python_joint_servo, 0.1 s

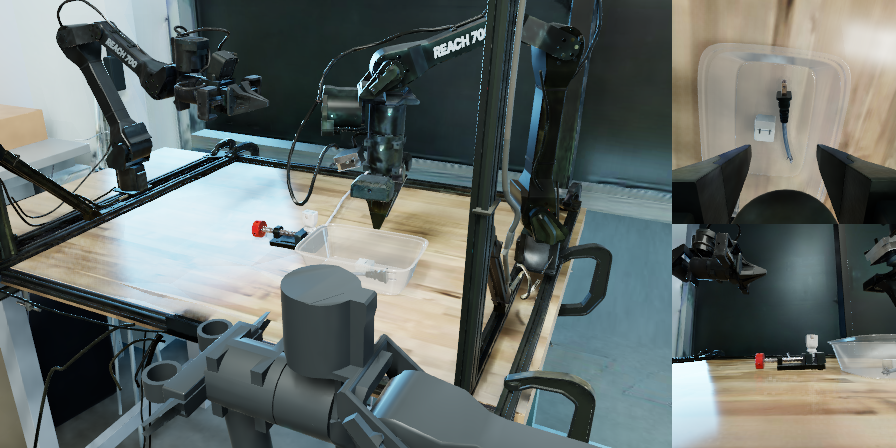R joints 27 89 68 -67 1 19, 241 123 125, 3 1 -100, -15 99 0, 49. Camera -102 988 508, 41 -82 -39, -90 -44 -1
arm.servo_j([0.479, 1.556, 1.180, -1.167, 0.012, 0.325])
arm.gripper.move(0.049)

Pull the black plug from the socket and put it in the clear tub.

finish()
